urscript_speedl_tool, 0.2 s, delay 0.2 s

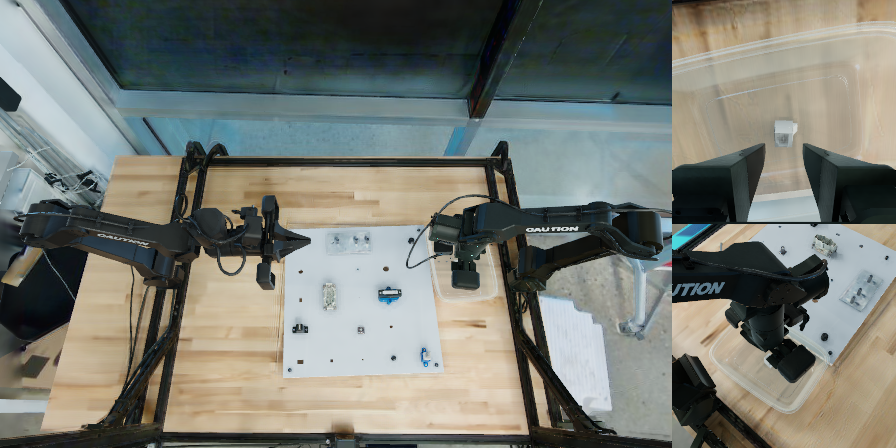R 313 972 332, 1 100 0, -12 1 -99, 33. Camera 1025, 0 91 41, 100 0 0

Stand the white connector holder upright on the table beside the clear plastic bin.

speedl(in_tool([0.005, -0.001, 0.017, 0.00, 0.00, 0.00]), a=5)
rq_move(146)
